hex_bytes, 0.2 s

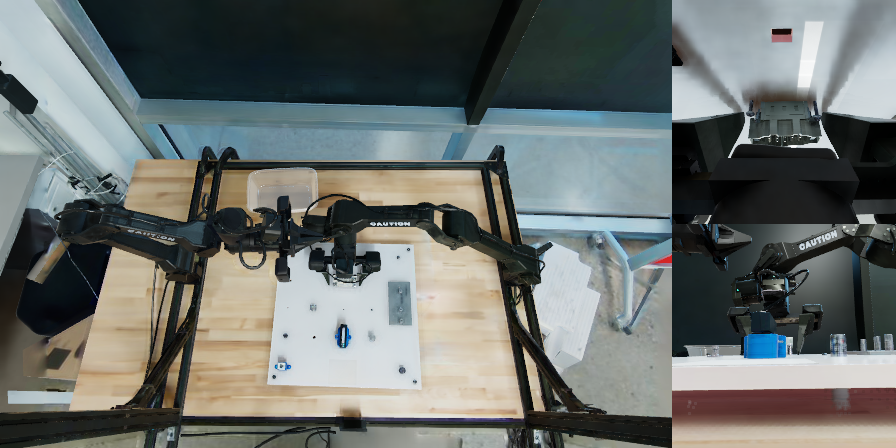R 19 1005 295, 0 85 -53, 100 -2 -3, 79. Camera 1046, 0 91 42, 100 0 0

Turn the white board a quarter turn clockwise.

7F68017EF8007F380B0D8
